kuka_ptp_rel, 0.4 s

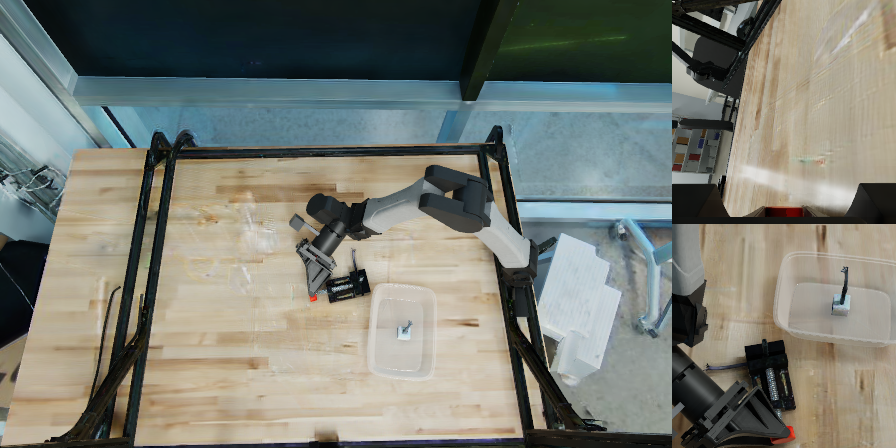R joints -15 132 76 15 -57 31, 494 32 26, 61 71 -35, 9 -50 -86, 31. Camera 446 319 1074, -1 -40 -92, -100 1 0

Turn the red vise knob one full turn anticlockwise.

PTP_REL {A1 0.04, A2 -0.01, A3 -0.30, A4 0.69, A5 0.24, A6 0.29}
GRIP(18.0)
